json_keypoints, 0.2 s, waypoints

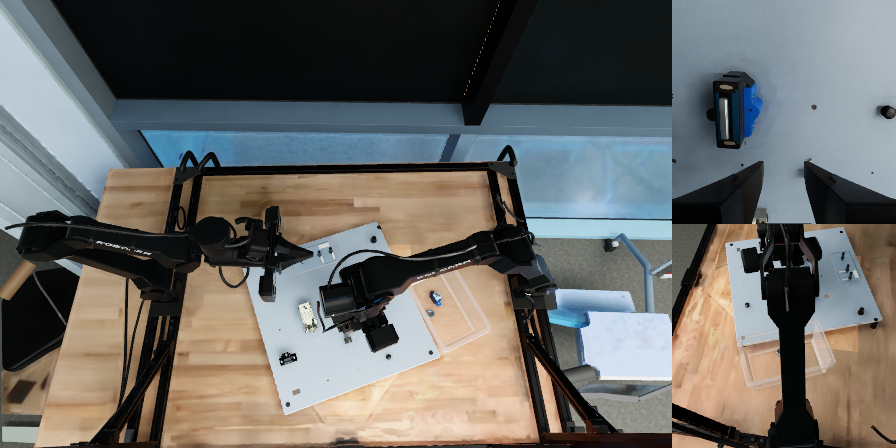R 416 89 103, 5 0 -100, -37 93 -2, 29. Camera 482 327 1047, 0 -44 -90, -100 1 0
{"arm": {"points": [409.7, 88.5, 222.4, 424.6, 66.0, 102.9, 406.7, 111.4, 102.1]}}

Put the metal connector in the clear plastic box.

{"arm": {"points": [413.9, 90.3, 222.1, 429.3, 67.9, 102.8, 411.8, 112.9, 101.8]}}
